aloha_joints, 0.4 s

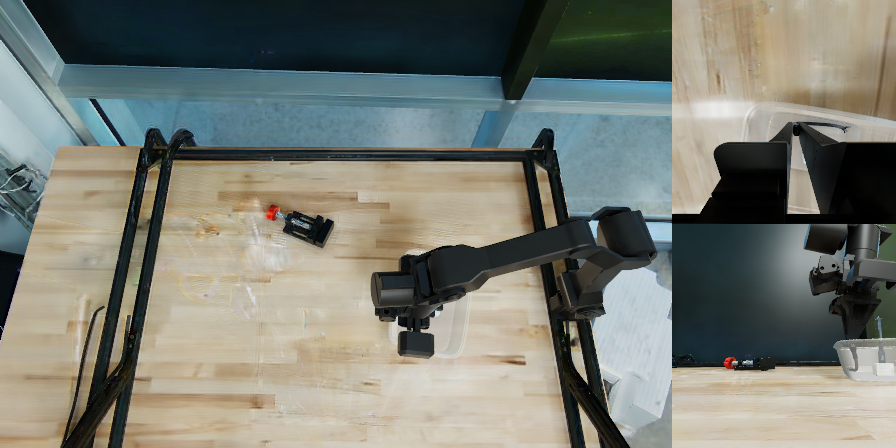R joints 7 100 70 -50 0 10, 345 38 69, 17 1 -99, -6 -100 -2, 5. Camera 474 304 1036, 1 -43 -90, -100 -1 0
[0.114, 1.750, 1.219, -0.875, 0.008, 0.171, 0.06]

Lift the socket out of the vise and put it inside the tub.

[0.114, 1.756, 1.204, -0.856, 0.007, 0.170, 0.24]
